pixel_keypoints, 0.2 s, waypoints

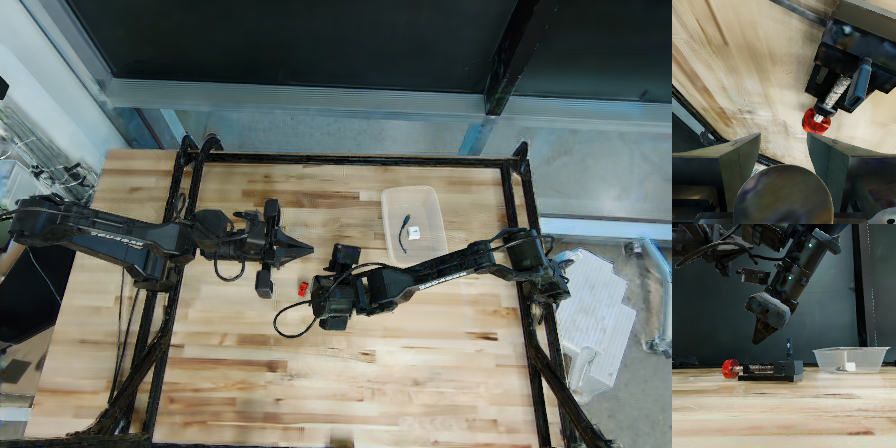R -24 130 1008, -48 -11 87, -18 98 3, 42. Camera 1057, -1 -41 -91

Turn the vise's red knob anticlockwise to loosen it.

R510616503488572502480614502
